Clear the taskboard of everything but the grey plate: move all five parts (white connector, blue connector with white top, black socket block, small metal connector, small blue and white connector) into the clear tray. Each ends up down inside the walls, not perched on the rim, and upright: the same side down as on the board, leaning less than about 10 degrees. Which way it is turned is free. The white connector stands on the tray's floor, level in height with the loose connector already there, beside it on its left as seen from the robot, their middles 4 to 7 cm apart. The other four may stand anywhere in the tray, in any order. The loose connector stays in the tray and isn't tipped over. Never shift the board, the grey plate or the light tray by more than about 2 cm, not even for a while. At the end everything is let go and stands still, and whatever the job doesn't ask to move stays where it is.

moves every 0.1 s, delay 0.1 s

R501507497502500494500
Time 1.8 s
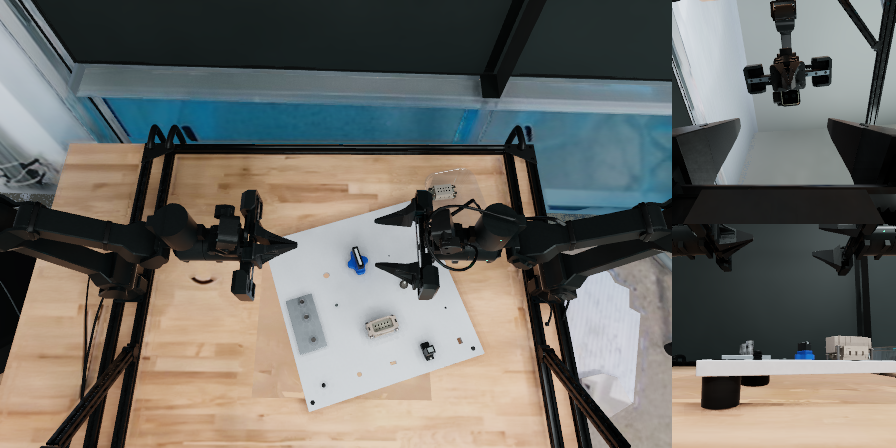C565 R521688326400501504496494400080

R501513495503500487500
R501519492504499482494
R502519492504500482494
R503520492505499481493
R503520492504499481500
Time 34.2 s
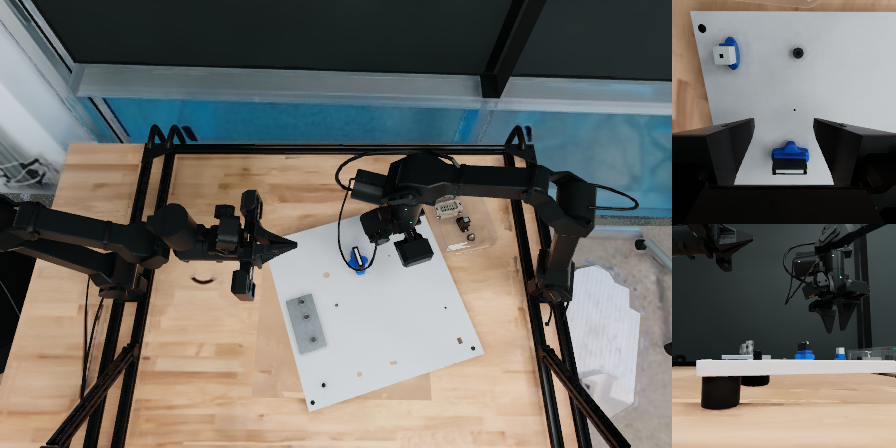C565 R537734348501600502532502405055

R480502492500500501506
R483503493500500500506
R481504493500501500505
R480503491
R489502496
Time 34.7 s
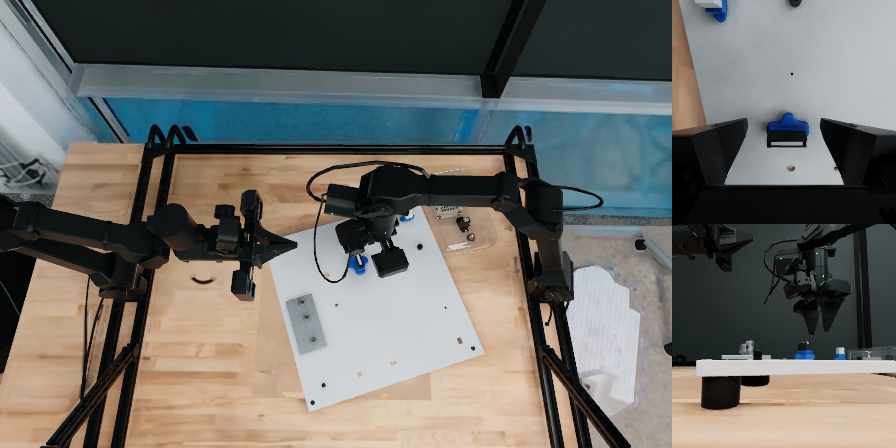C565 R525736343501600502531502405067

R492502497
R490503496
R490503495
R492502496
R493502497
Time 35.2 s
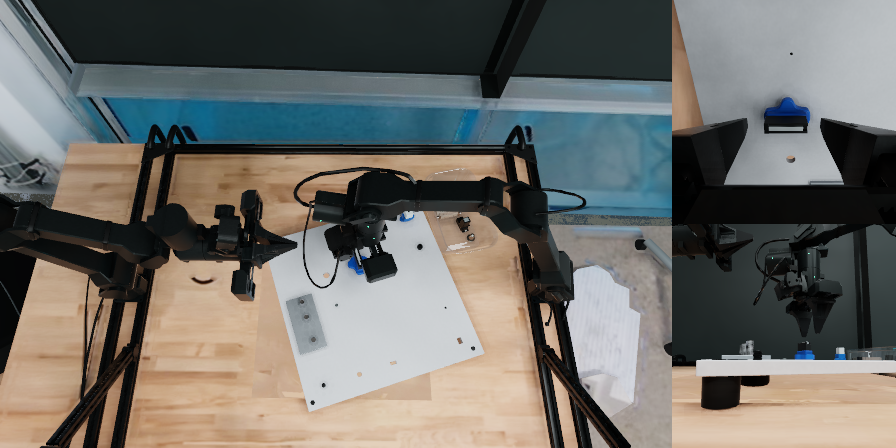C565 R521737342501600502531502405067

R494501498
R495502498
R494502497
R495501497
R497501498
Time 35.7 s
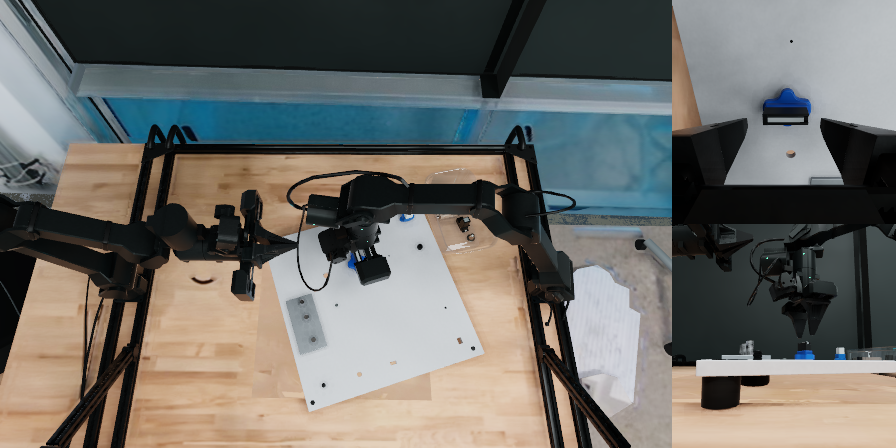C565 R519738341501600502531502405067

hold
hold
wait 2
R500506499
R499511499
R500515500
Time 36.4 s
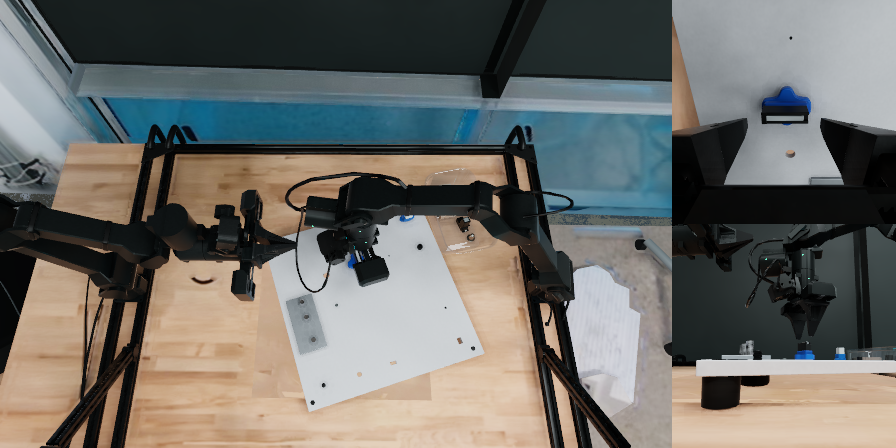C565 R518739341501600502531502405067

R499516500
R500513500500500500490
R500508501500500500490
R500503501500500500469
R500502500500500500475
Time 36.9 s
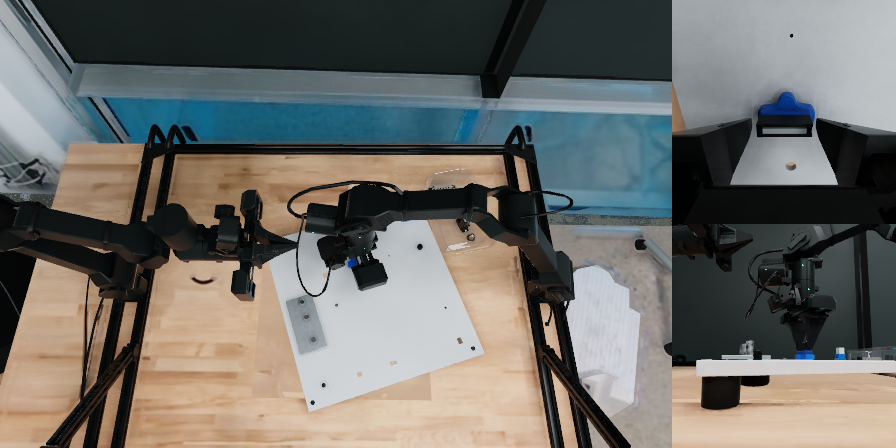C565 R518745341501600502531502405054

R500494500500500500485
R501486500500500500487
R506476501500500500487
R512471504500500500487
R523469509
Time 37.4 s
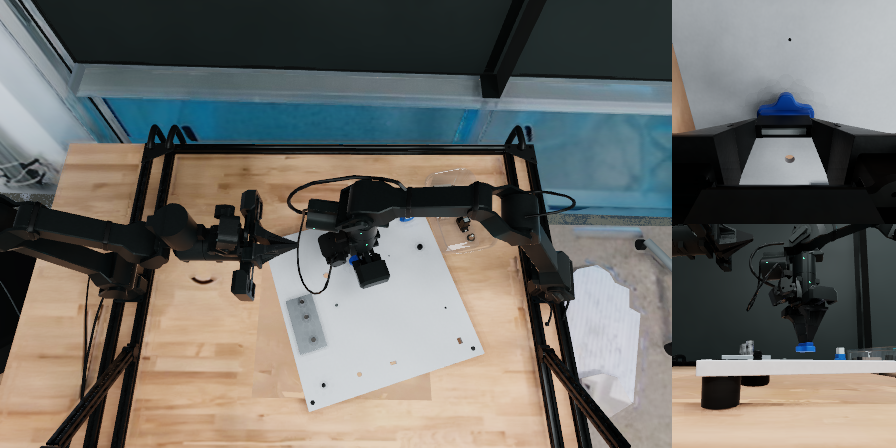C565 R519739341501600502531502405047

R532471513
R522484509
R507495502
hold
hold
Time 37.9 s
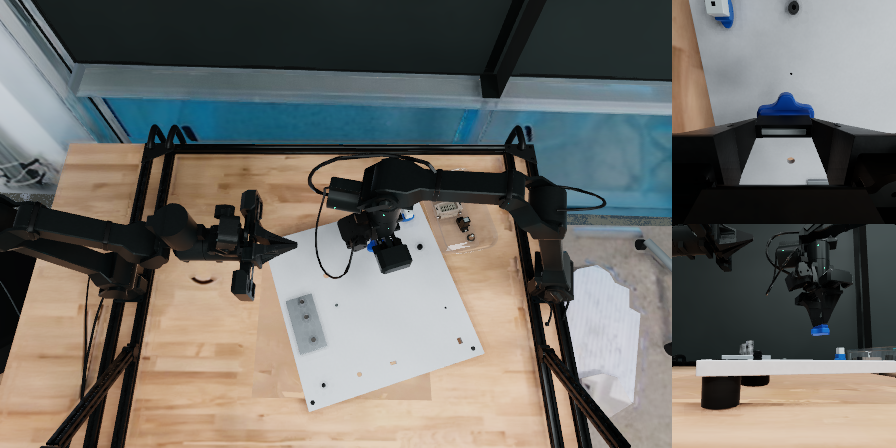C565 R528730344501600502531502405047

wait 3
R513499505500504500490
R525500510500508499490
R532500512500511499490
R533500512500512500490
R533500512500513500490
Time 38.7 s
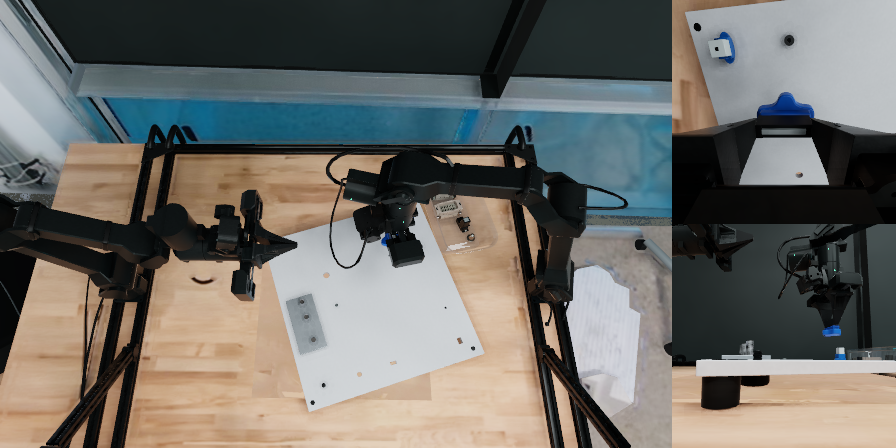C565 R537730348502600502520501402047

R532500513500514500490
R530500512500513500490
R529500511500512500490
R531500511500511500490
R532500512500510500490
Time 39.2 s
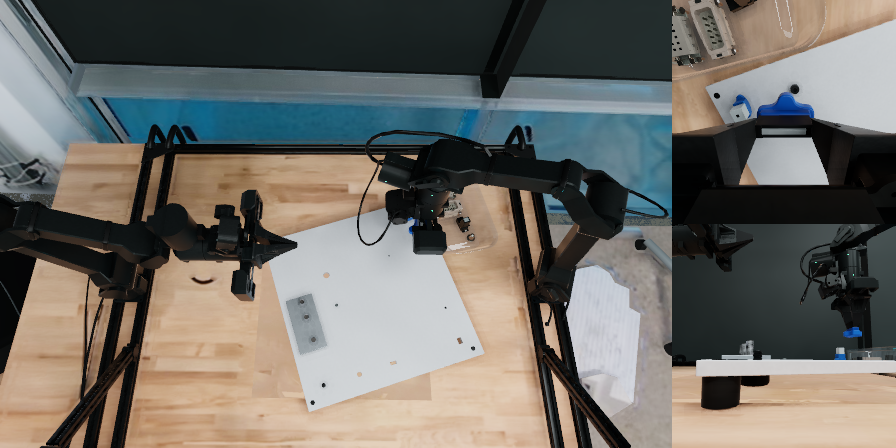C565 R553730354502600501497502400047

R531500512500508501490
R532501513500508500490
R530508511500507500490
R528513511500507500490
R519523507500504500490
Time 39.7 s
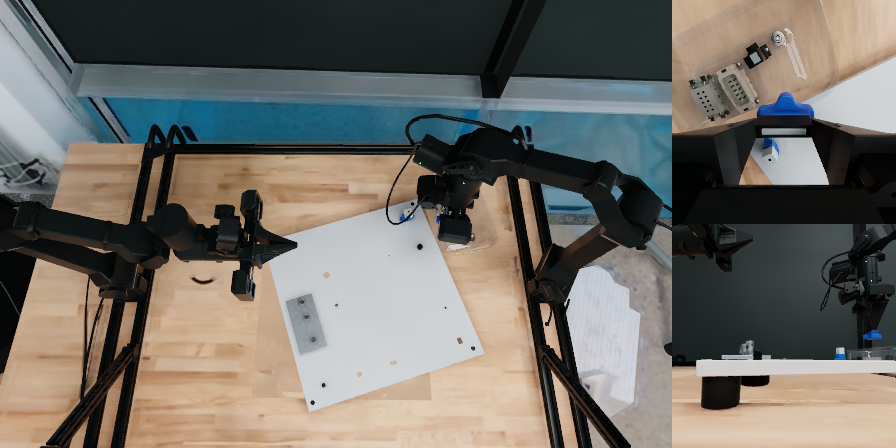C565 R568732360502600501482501402047

R511528504
R504520501
R502516501
R500517501
R500519499
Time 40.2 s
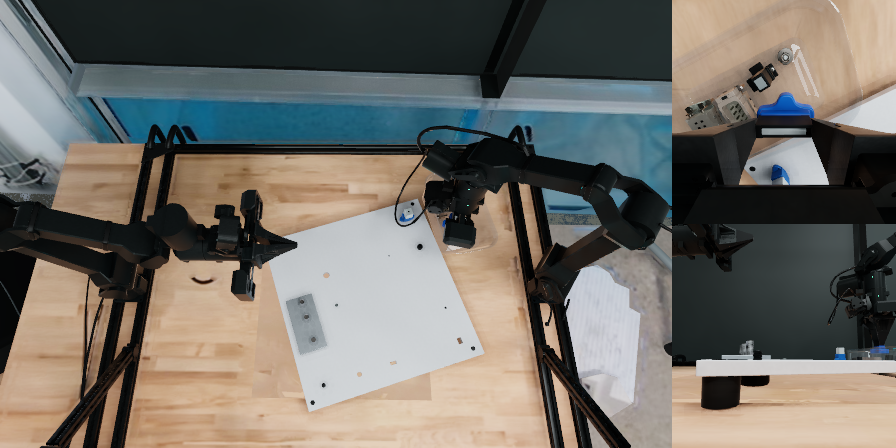C565 R573742361502600501480501402047

R499512500
R501509500
R500509500
R501509499
R500507500
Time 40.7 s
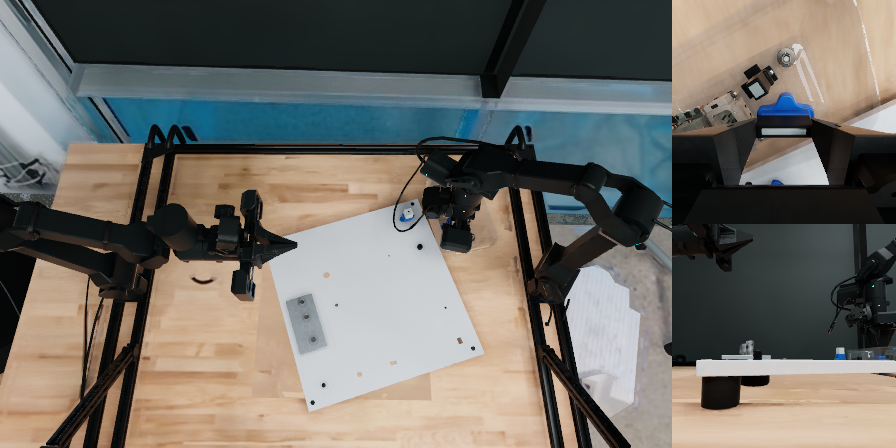C565 R573748361502600501480501402047

R500506500
R500506499
R500505500
R499503501
R500503500
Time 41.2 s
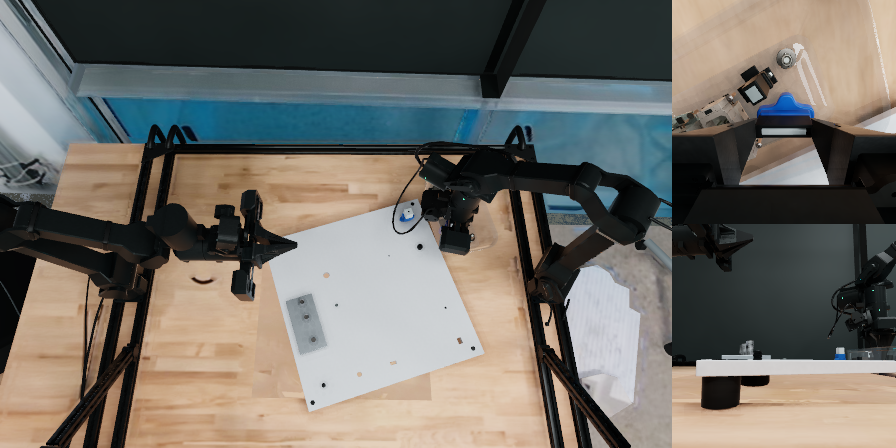C565 R572751361502600501480501402047

hold
hold
hold
hold
R501500500500500500514
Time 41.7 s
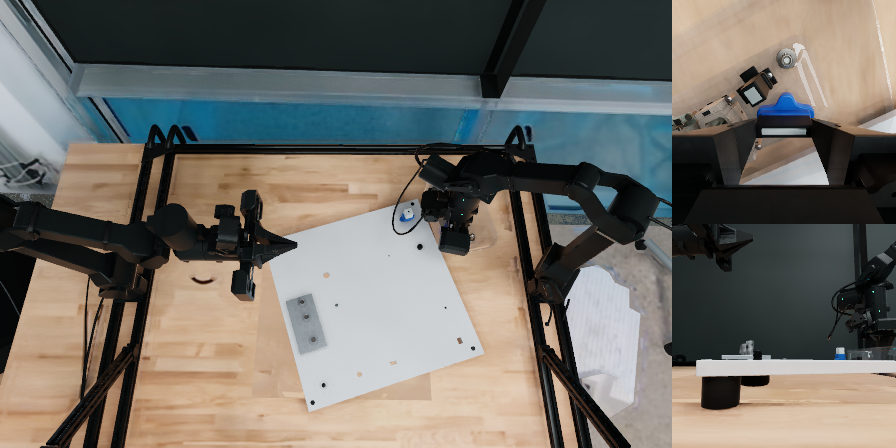C565 R573752361502600501480501402047

R500500500500500500506
hold
R500499500
R501493500
R500487500
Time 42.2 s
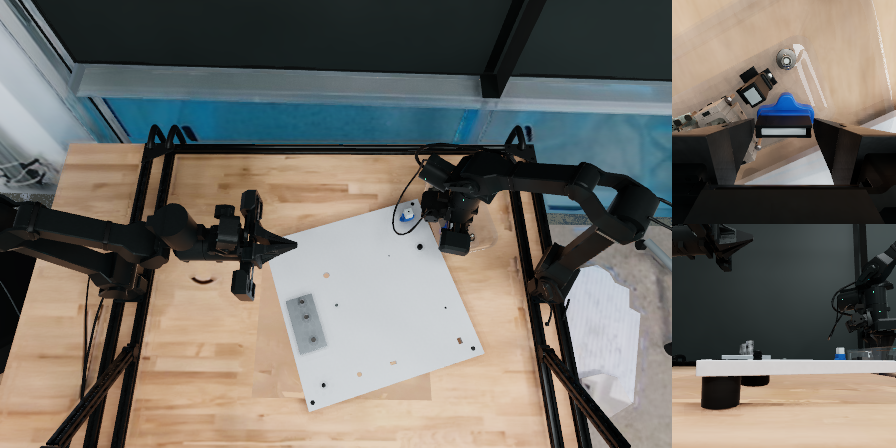C565 R572751361501600501480502402053

R497473501
R497462500500499500500
R487463504500494501500
R480473505500490500500
R473485507501487501500
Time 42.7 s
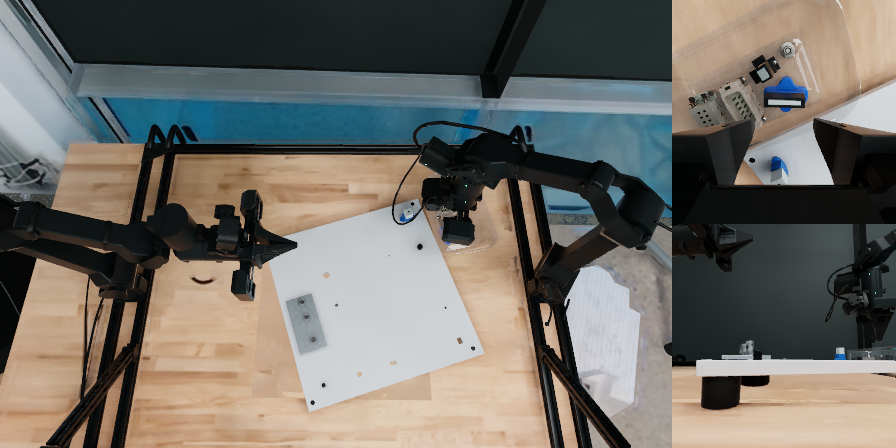C565 R570737362502600501485501401053

R472494507500485500500
R476500506500483500492
R481499505500483500492
R483502505500483500489
R481503505501483500493
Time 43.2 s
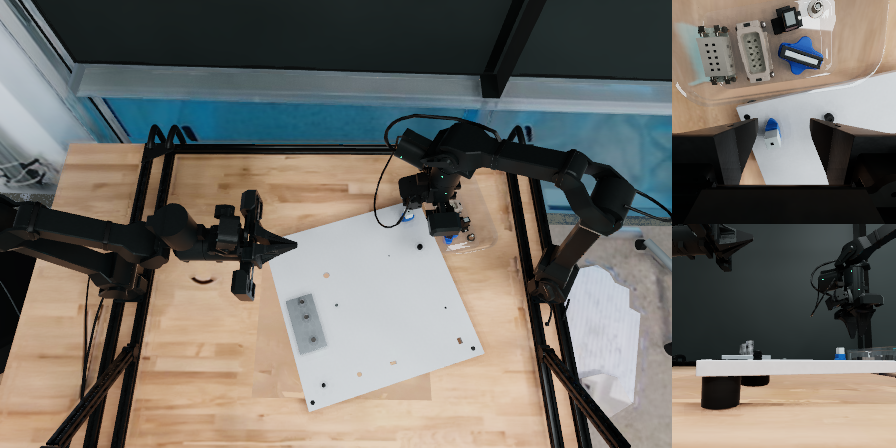C565 R558735366501600501512501401045

R487502503500490500495
R490502502500495500500
R491505502500497500500
R491505503500497500500
R492503502500498500500
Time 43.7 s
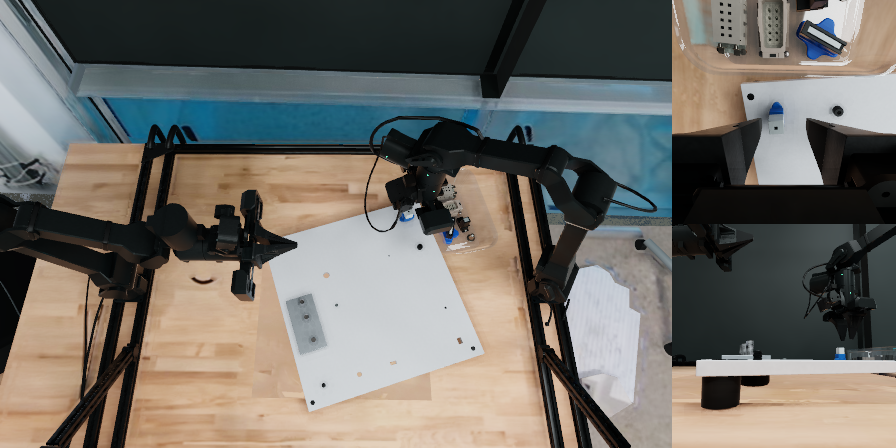C565 R552737367501600501526501403040

R493503501500498500500
R494503500
R494502501500498500500
R494502502
R495503501500498499500
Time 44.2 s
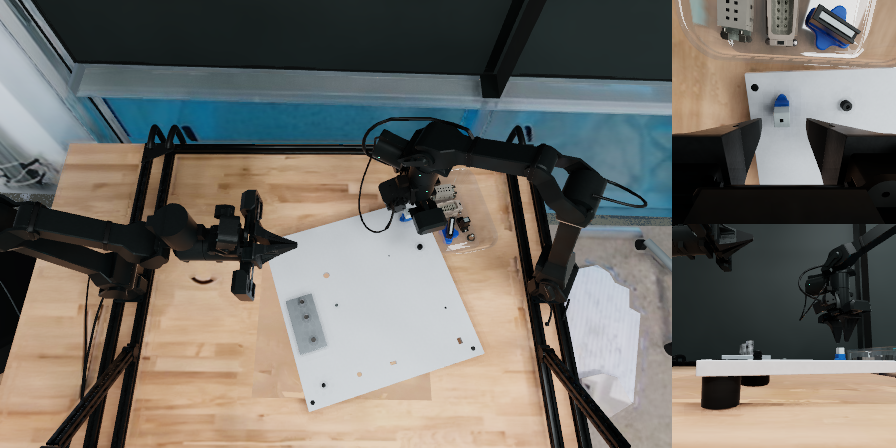C565 R549739368501600501528501404040

R498501500
hold
hold
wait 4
R499505501
R499512500
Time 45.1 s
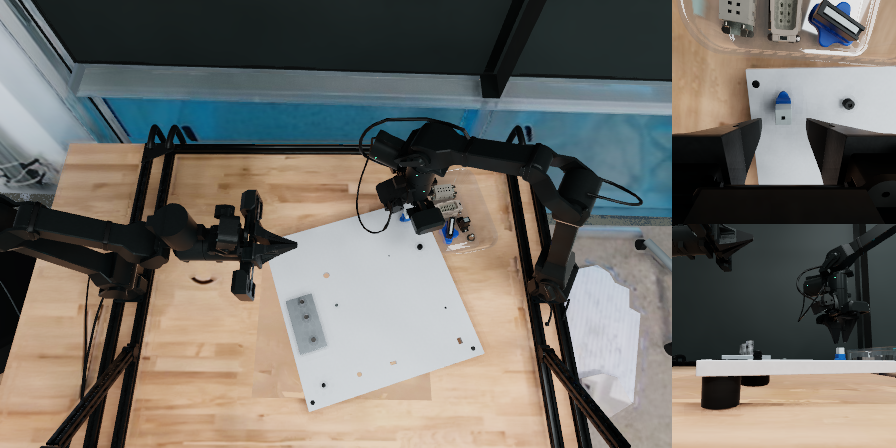C565 R548739368501600501530501404040

R500516501500500500495
R500515501500500501495
R501512500500500500487
R501509500500500500489
R500505501500500500474
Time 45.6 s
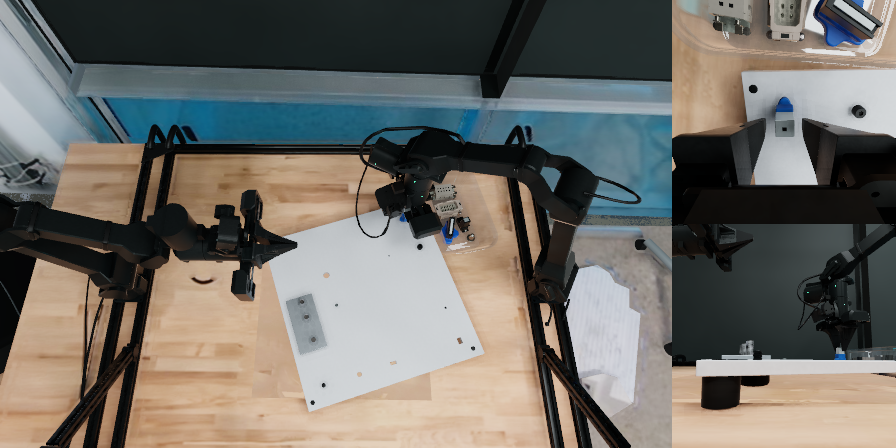C565 R548745368501600501530501405030

R499502500500500500479
R500493500500500500488
R501486500500500500491
R500470501501500500491
R501459500500500500491
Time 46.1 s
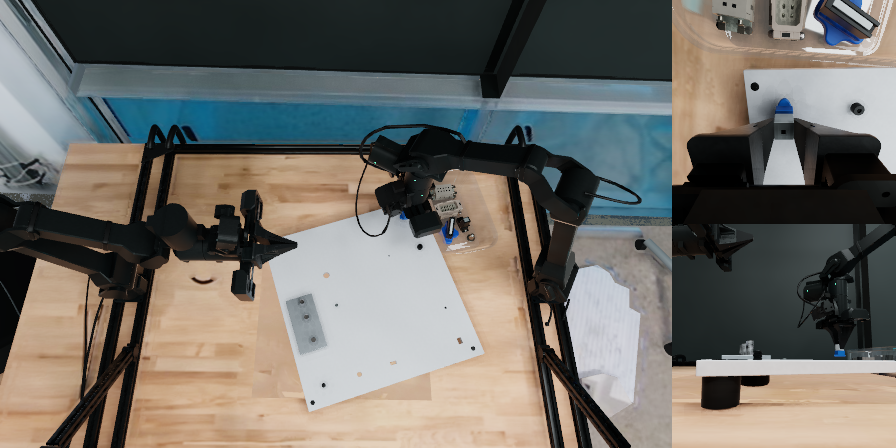C565 R547742368501600502530501405016

R500471500
R501490500
hold
hold
hold
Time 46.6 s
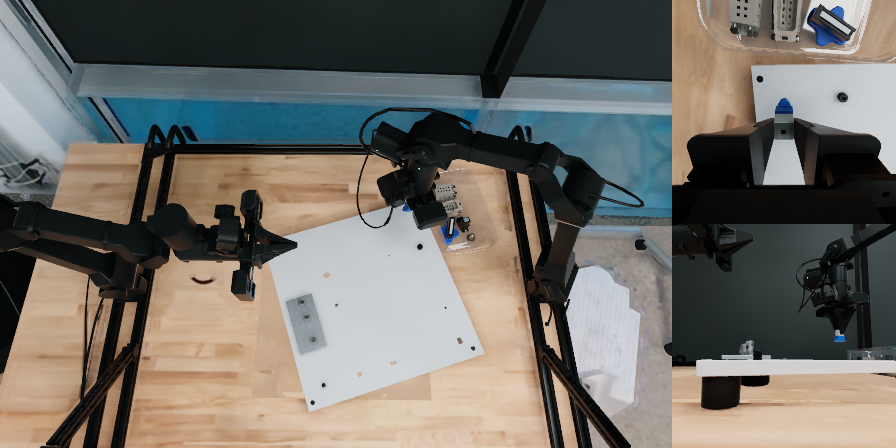C565 R548733368501600501530501405016

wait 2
R512499494500501500490
R524498488500502500490
R531497485
R530497487501502500490
R531499486500503500490
R532500486
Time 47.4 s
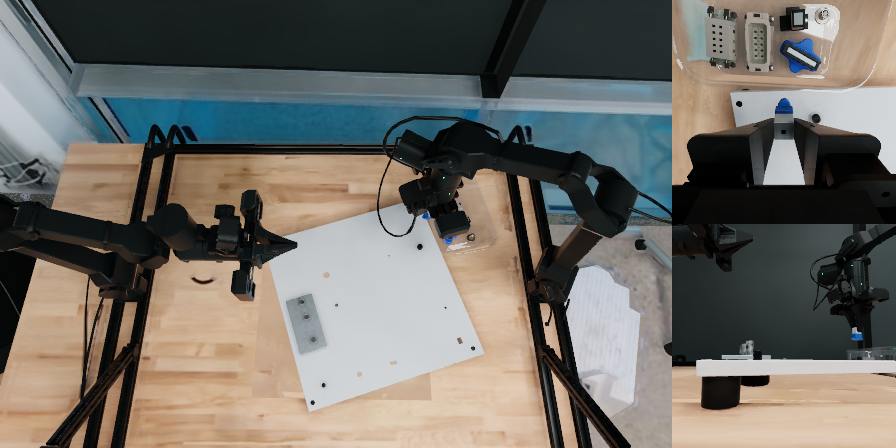C565 R560732362501600501528501404016

R532501485500502500490
R531501487
R530506487500502499490
R528511488
R520521491
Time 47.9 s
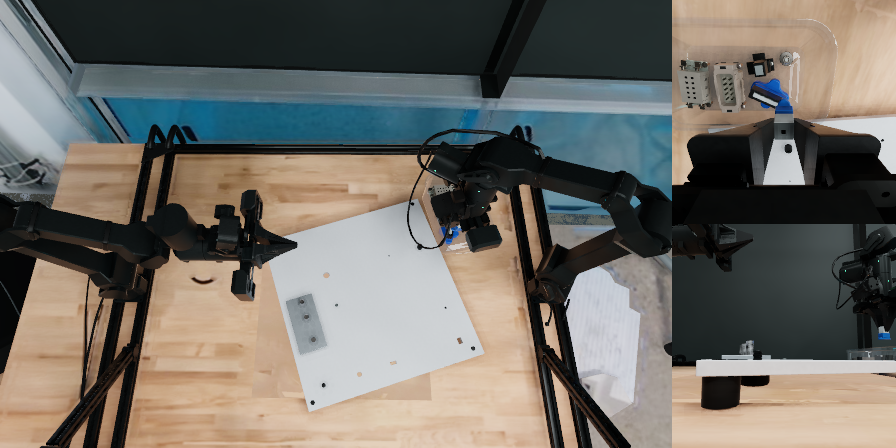C565 R575733355501600501524501403016

R511527495
R504519499
R501516500
R500516500
R500518499
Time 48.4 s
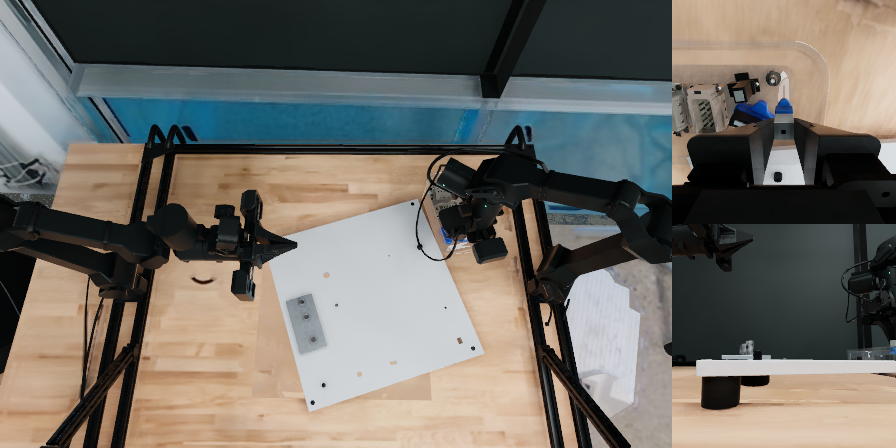C565 R579743353501600501524501403016

R499513500
R499510501
R500509500
R500508500
R500507500
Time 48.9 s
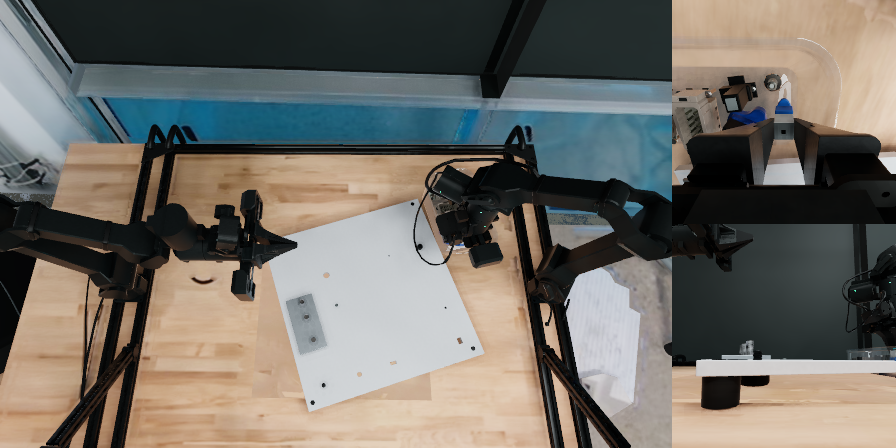C565 R579749353501600501524501403016

R501506501
R501506500
R499504500
R500504500
R500504500
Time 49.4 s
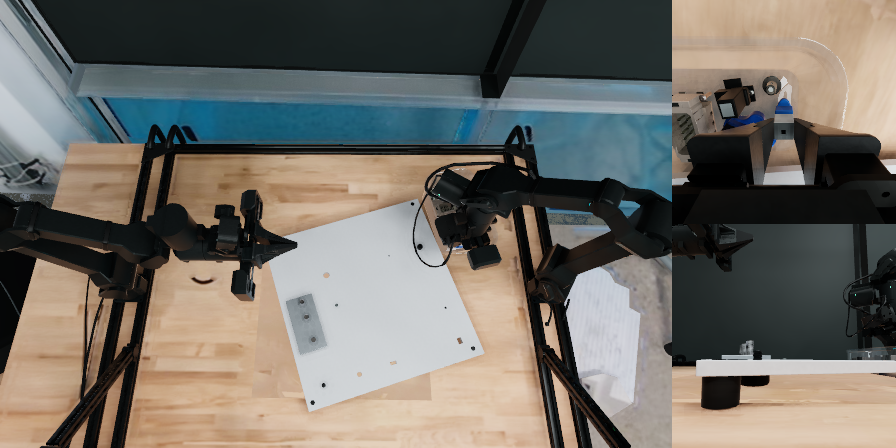C565 R579752354501600501524501403016

R500503500
R500501500
hold
hold
hold
R500500500500501500514
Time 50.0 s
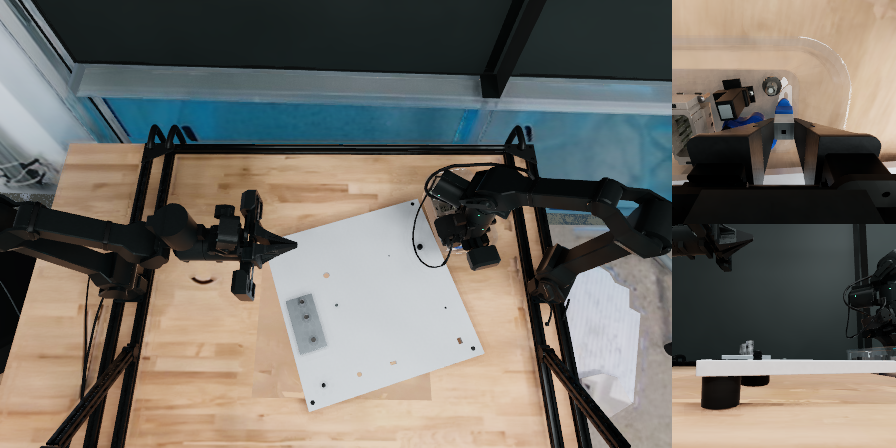C565 R579752354501600501524501403016

R500500500500501500506
hold
R501500500
R500493500
R500487500
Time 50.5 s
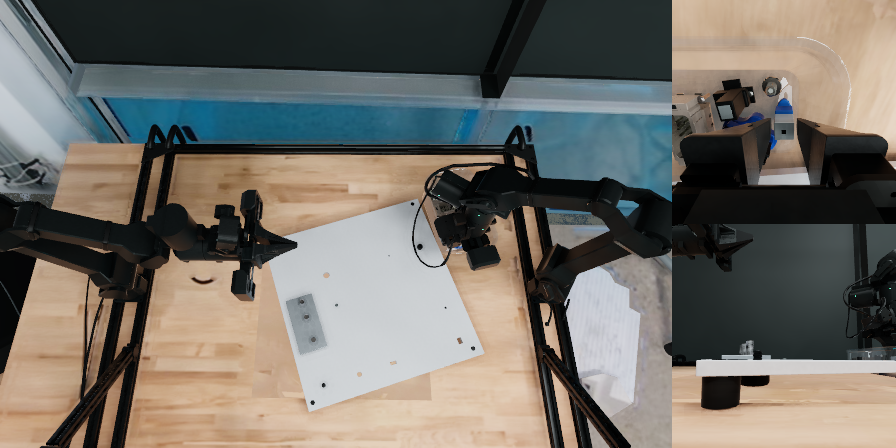C565 R579752354501600501523501403022

R499472503
R500461504
R499457514
R500459521
R500467526501499501513
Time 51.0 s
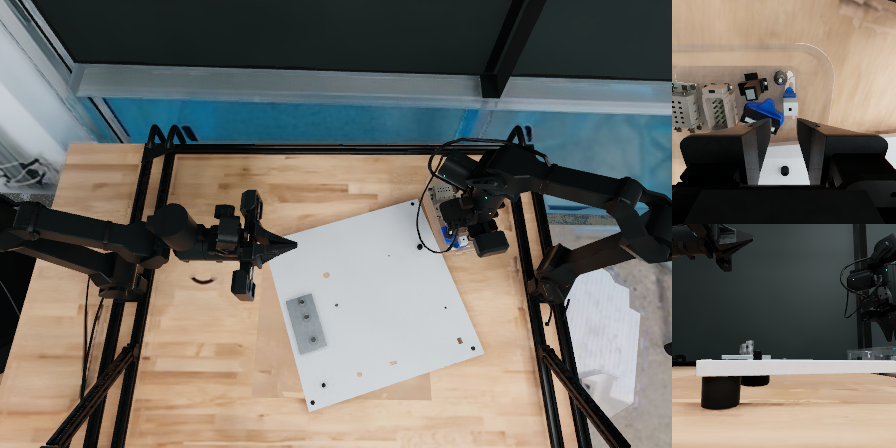C565 R579736357501600501523501403022

R500474527500500500513
R500480526500500500524
R500481524500500500517
R500484523500500500525
R499483523501500500517
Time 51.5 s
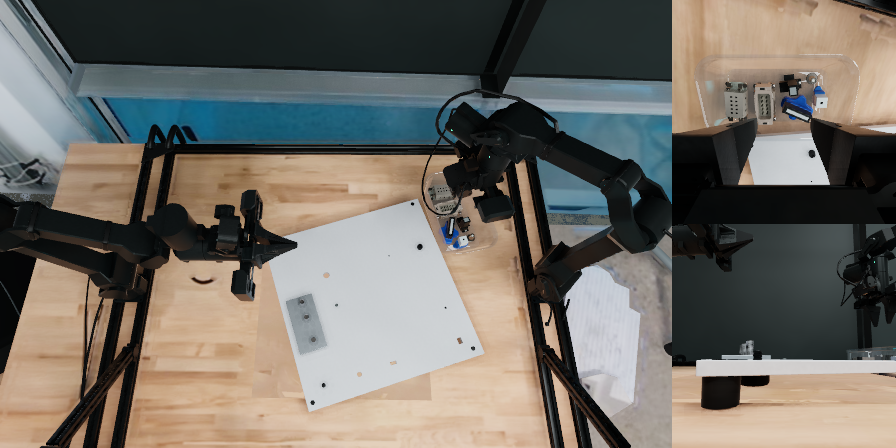C565 R579725370501600501523501403051

R500484522500500500524
R500485520500499500516
R500492513500500500510
R500498504
hold
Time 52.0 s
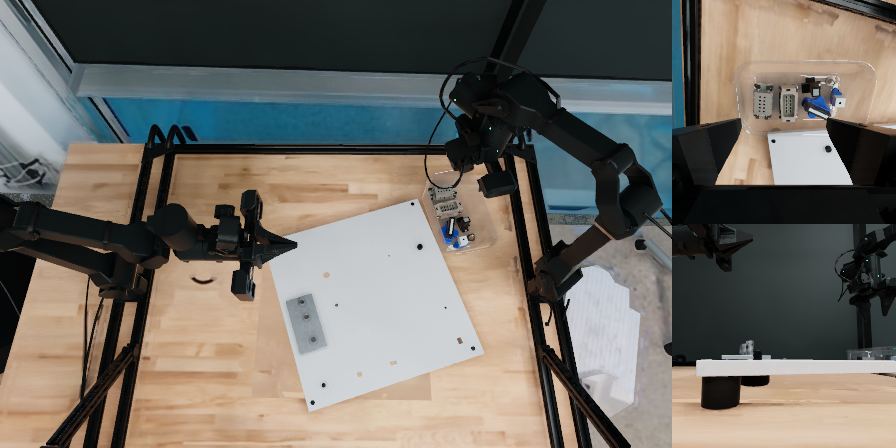C565 R580718379501600502523501403078

hold
hold
hold
hold
hold
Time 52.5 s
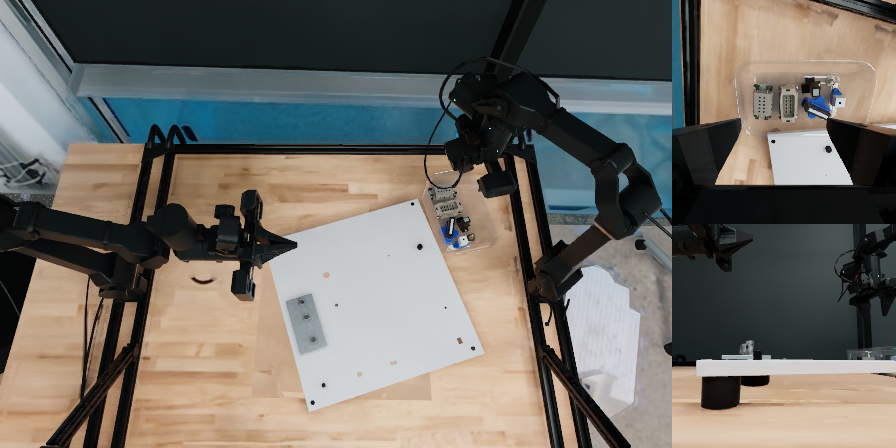C565 R580719379501600501523501403078

hold
hold
hold
hold
hold
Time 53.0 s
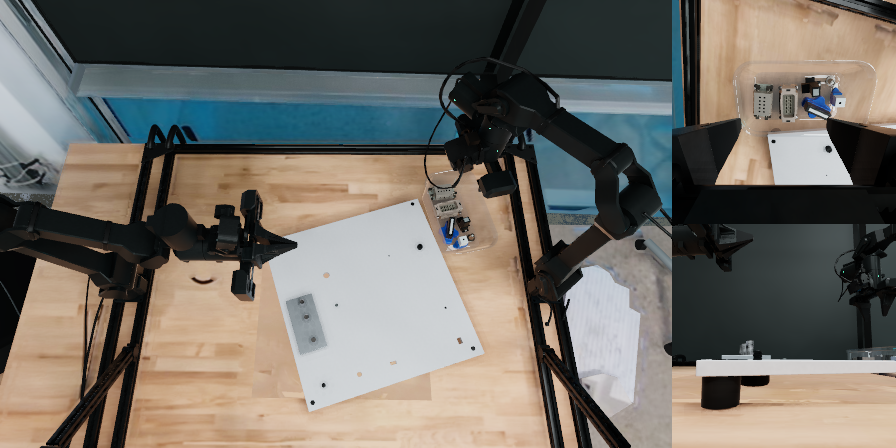C565 R580719379501600502523501403078

hold
hold
hold
hold
hold
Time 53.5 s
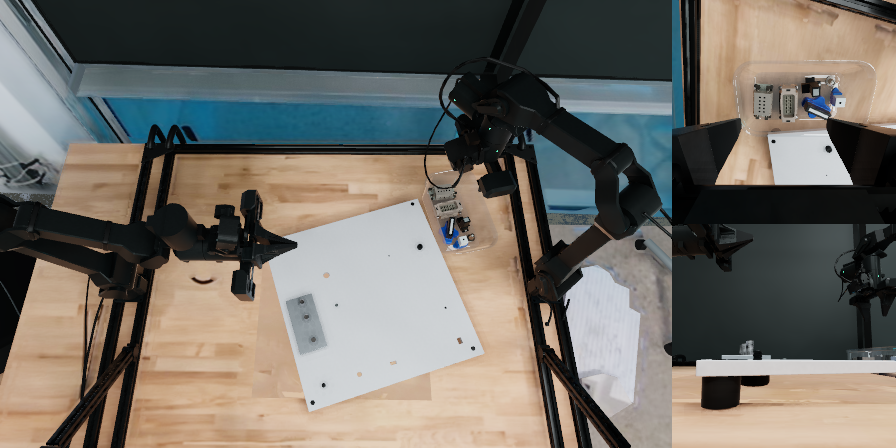C565 R580719379501600502523501403078

done
